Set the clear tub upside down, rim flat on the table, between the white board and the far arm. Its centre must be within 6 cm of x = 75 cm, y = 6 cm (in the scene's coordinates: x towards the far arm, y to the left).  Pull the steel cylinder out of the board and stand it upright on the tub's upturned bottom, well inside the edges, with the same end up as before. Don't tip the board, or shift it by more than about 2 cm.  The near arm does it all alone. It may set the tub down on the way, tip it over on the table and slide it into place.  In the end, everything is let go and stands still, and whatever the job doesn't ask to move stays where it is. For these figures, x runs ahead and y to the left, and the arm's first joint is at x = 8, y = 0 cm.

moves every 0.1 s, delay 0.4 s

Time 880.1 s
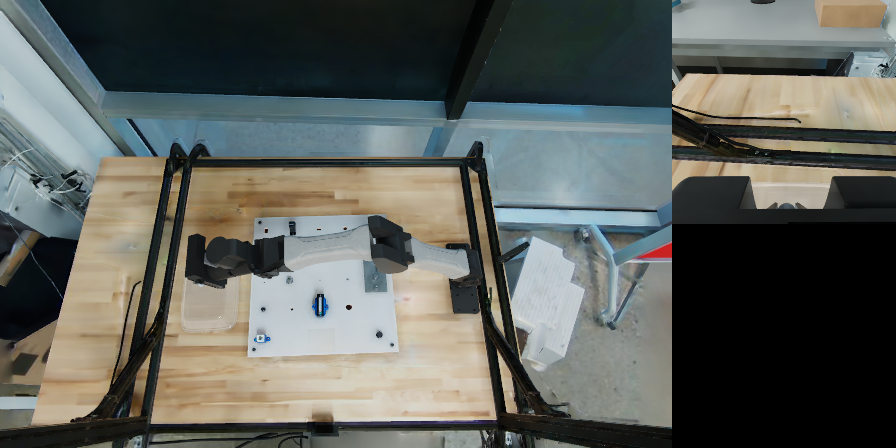C566 R416742312410543493493501600013

R500502500
R500503500
R500504500
R500503500
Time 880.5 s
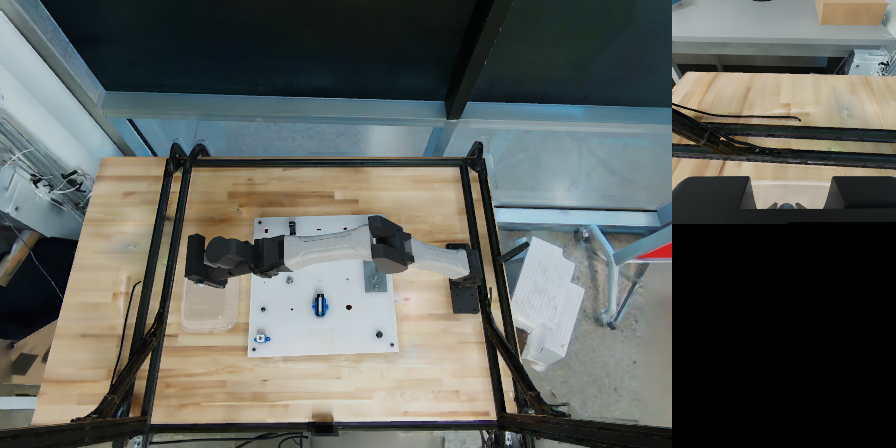C566 R417741312410544493493501600013

hold
hold
hold
hold
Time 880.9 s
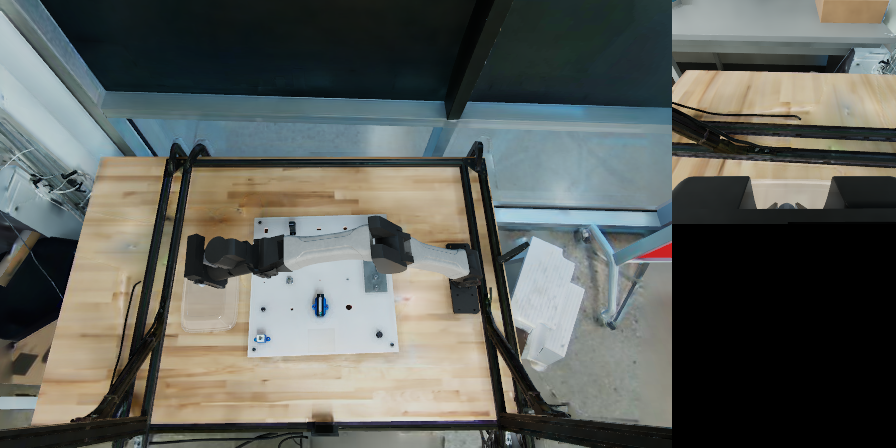C566 R417742312411545493493501600013

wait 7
R500502500
R500505500501500499490
R500507500
R500509500
R500512500
R500513499500499498490
R500516499
R500519499500499497490
R500516500
R500515500
R500513500501500498490
R500512500
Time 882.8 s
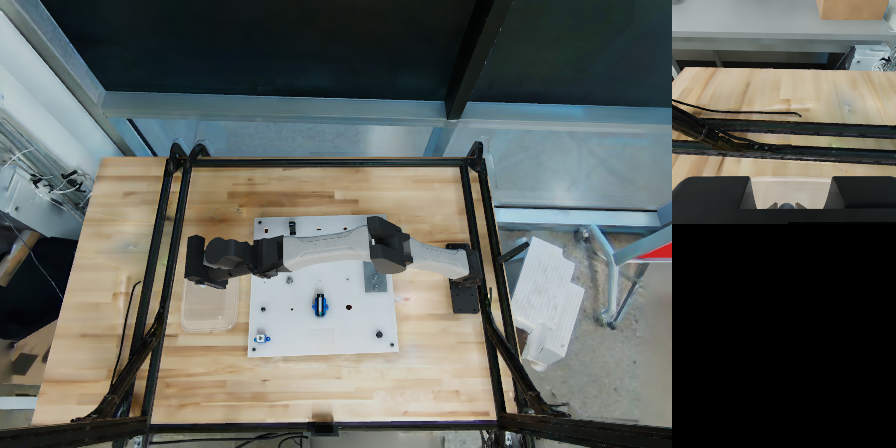C566 R417744312411546493493501600013

R500514500
R500515500501500498490
R500517500
R500519499500499497490
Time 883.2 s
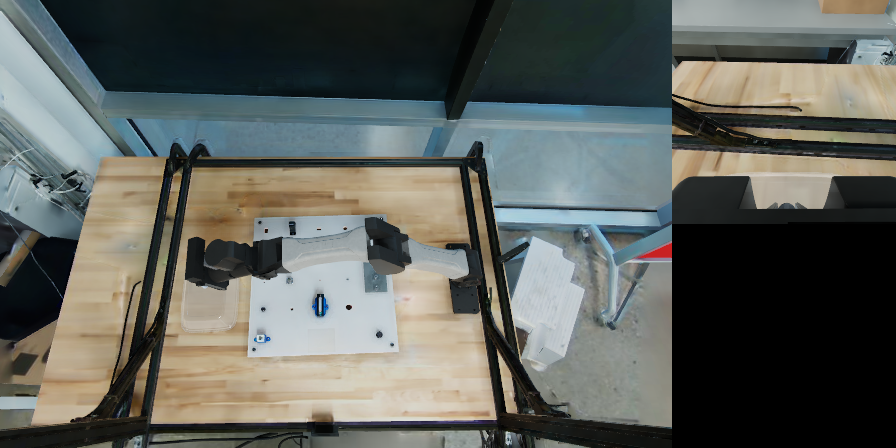C566 R417747312412547493493501600013

R500521499500499497490
R500524499501499496490
R500500500500500500490
R500500500
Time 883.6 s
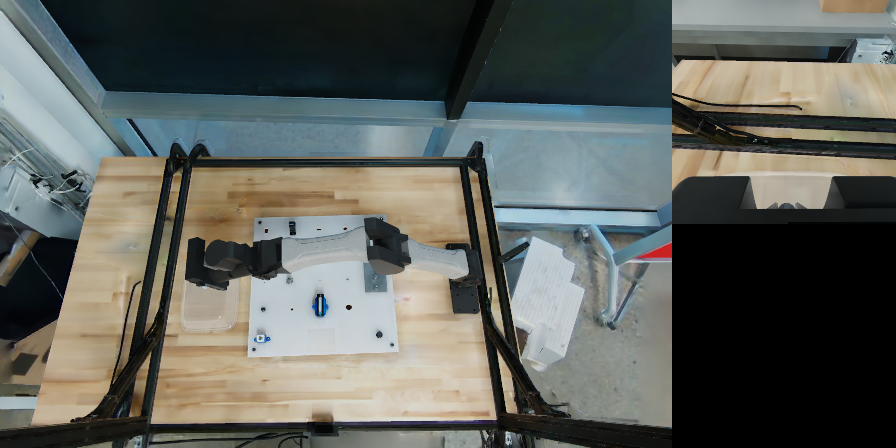C566 R417747312412547493493501600013

hold
hold
R501501500500500500535
R501501500500500500536
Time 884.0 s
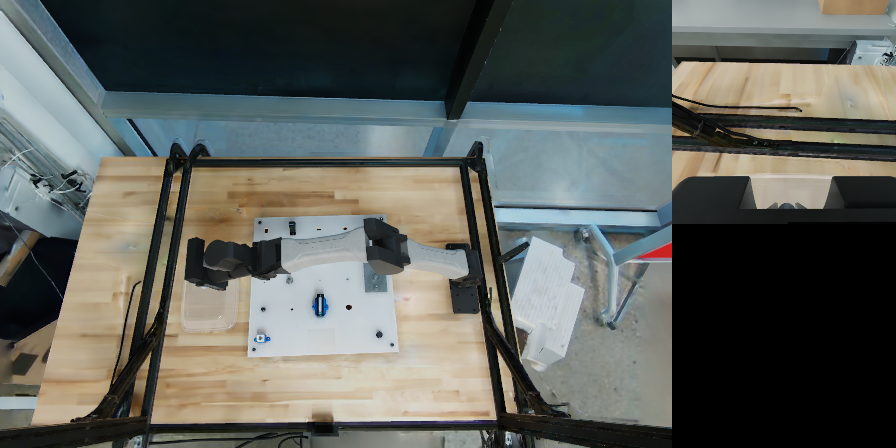C566 R416747312412546493493501600013

R501501500500500500532
R501501500500500500511
hold
hold
hold
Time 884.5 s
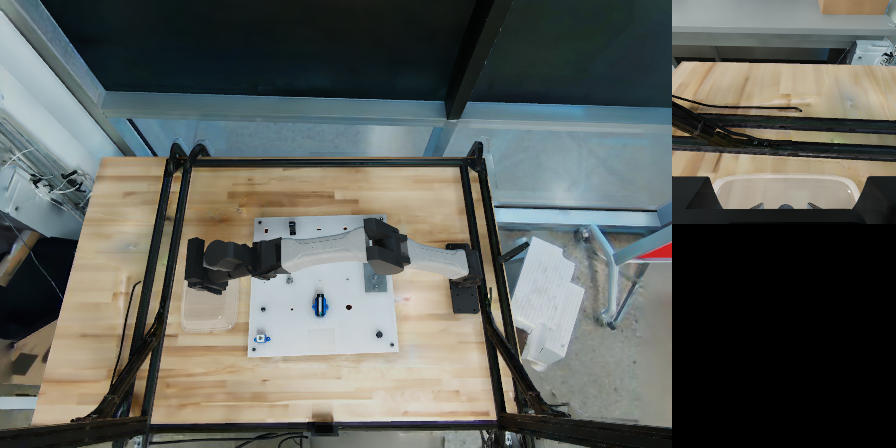C566 R416747312412546493493501600044

hold
hold
R503474500500500503505
R506451500500500506505
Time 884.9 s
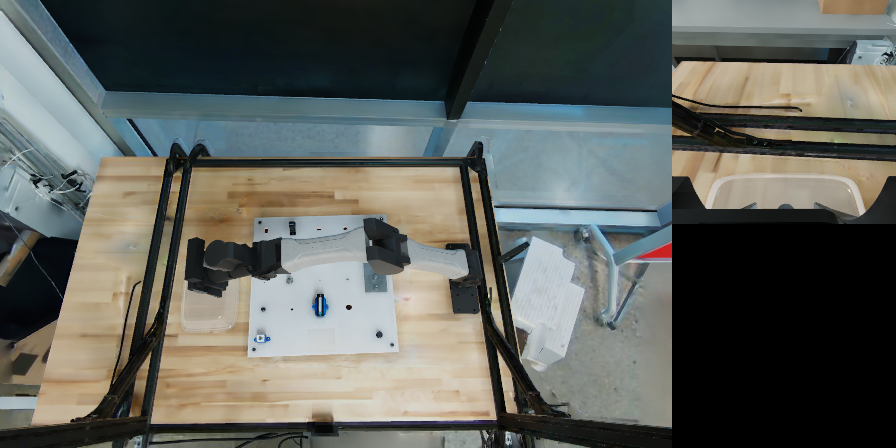C566 R416747312412547493493501600049

R520436501500500506514
R532423501500500506511
R546422502500500505515
R553429503500500505508
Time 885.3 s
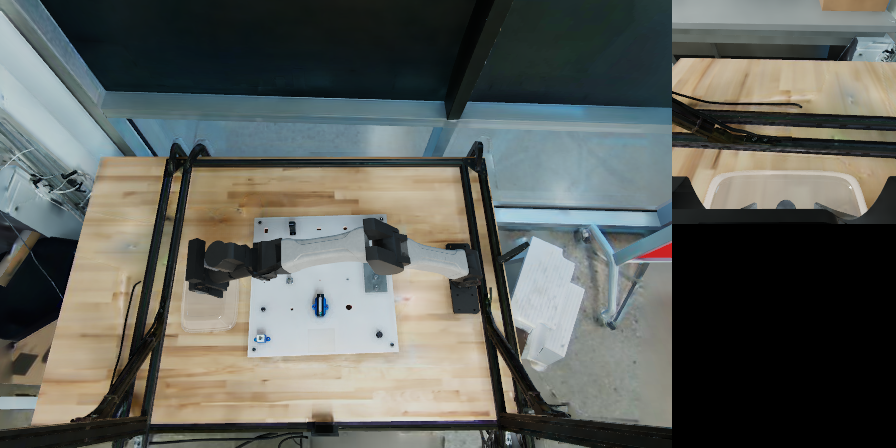C566 R417748312412547493493501600051

R545466503500500501508
R531498502500500497500
R513512501500500497500
R507515500500500496500
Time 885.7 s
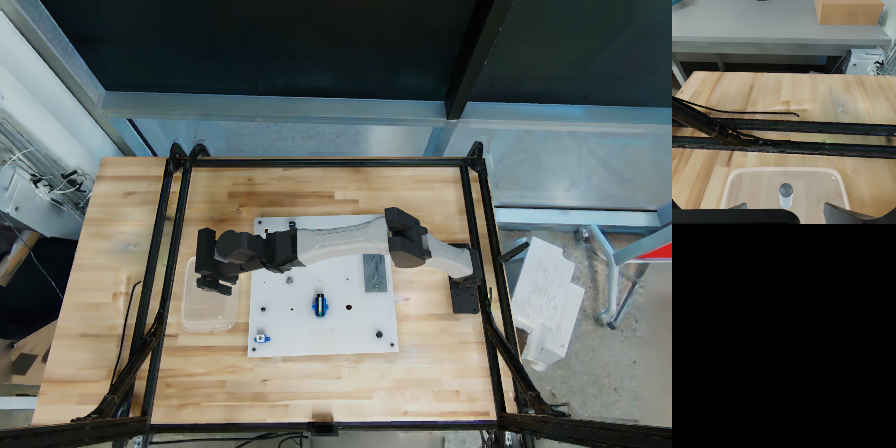C566 R427732312411545493493501600069

R503504499
R500497499
R500497499
R500497499
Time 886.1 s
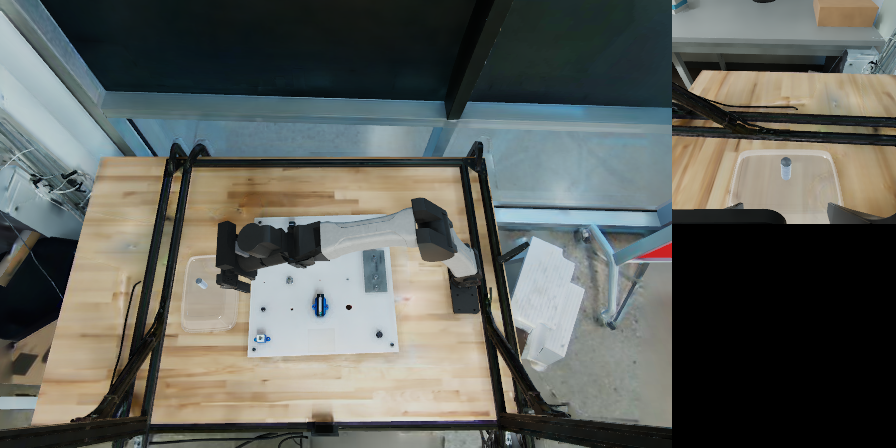C566 R437728313412546493493501600072

R500497499
R500497500
R500497500
R500497500
R500497500
R500497500
R500497500
R500497500
R500497500
R500497500
R500497500
R500497500
R500497500
R500497500
R500497500
R500497500
R500498500
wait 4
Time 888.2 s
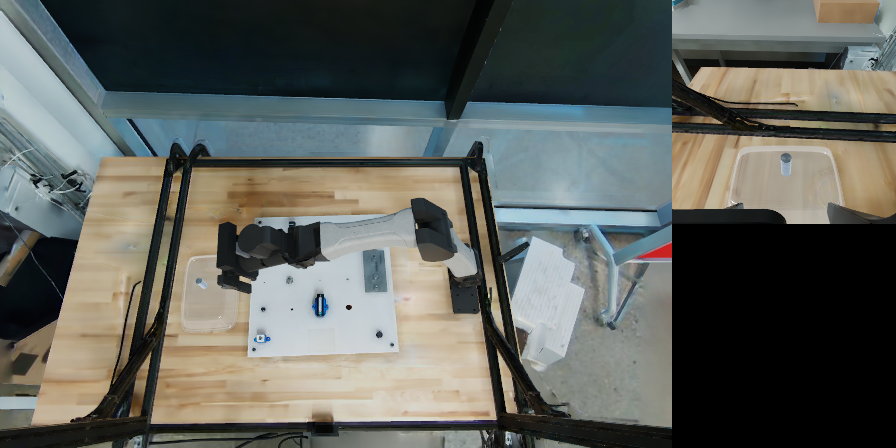C566 R437729313412546493493501600072

hold
hold
hold
hold
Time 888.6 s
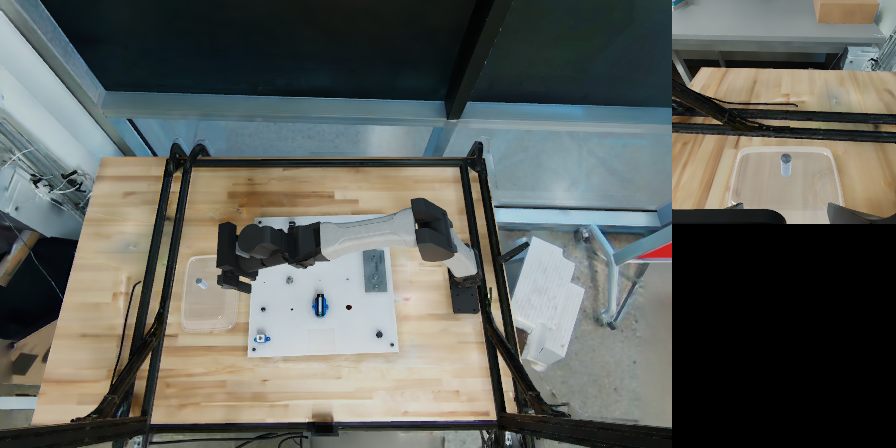C566 R437728313412546493493501600072

hold
hold
hold
hold
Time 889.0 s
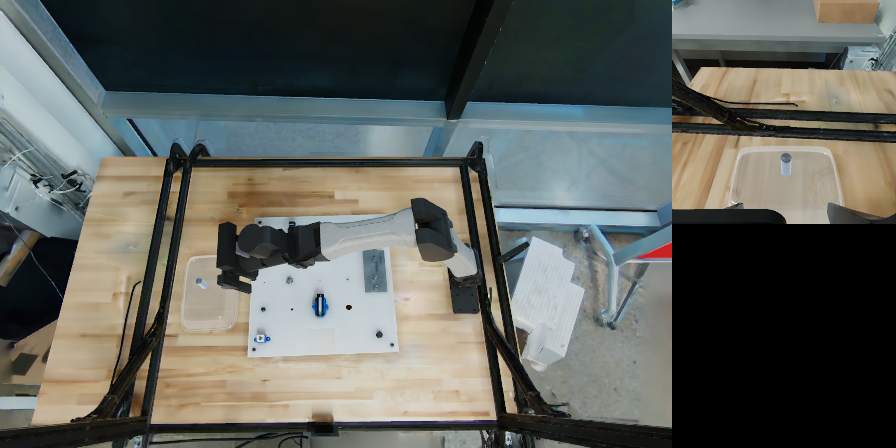C566 R437729313412547493493501600072

hold
hold
hold
hold
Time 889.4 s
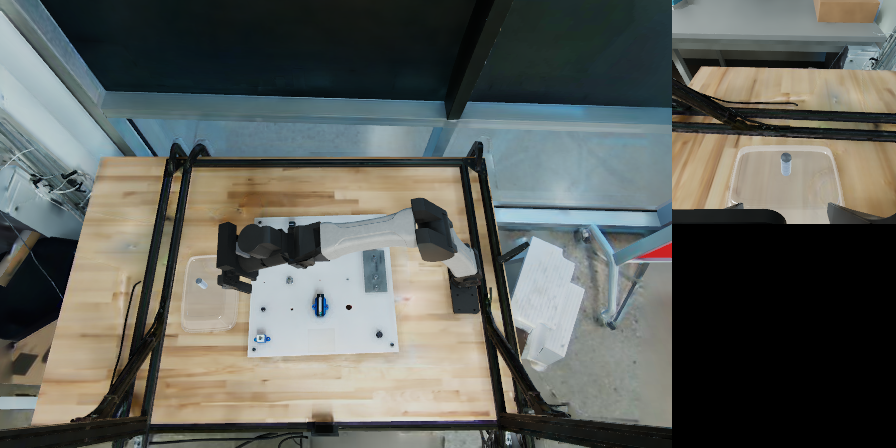C566 R437729313412547493493501600072

done
